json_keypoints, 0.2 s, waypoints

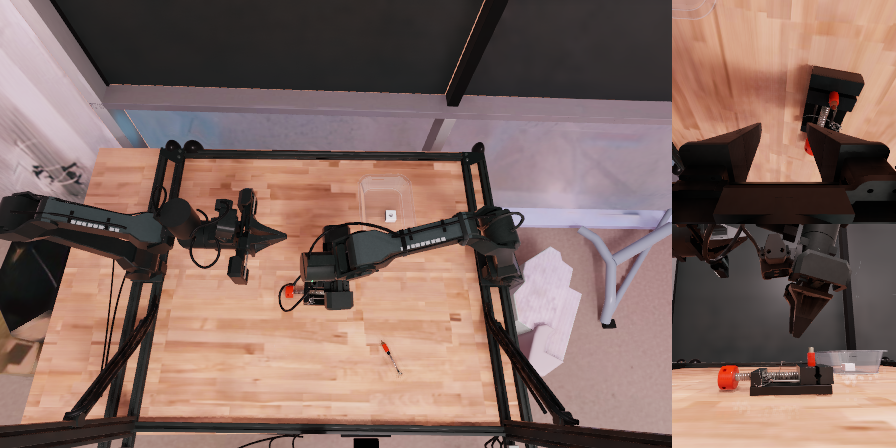R 437 14 93, 24 -25 -94, -5 96 -27, 47. Camera 463 308 1017, -4 -41 -91, -100 0 5
{"arm": {"points": [408.0, 43.3, 205.2, 439.0, -18.8, 101.7, 435.5, 46.1, 83.7]}}

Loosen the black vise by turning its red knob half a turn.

{"arm": {"points": [420.5, 59.2, 203.9, 453.5, -5.2, 102.4, 450.7, 59.7, 82.9]}}
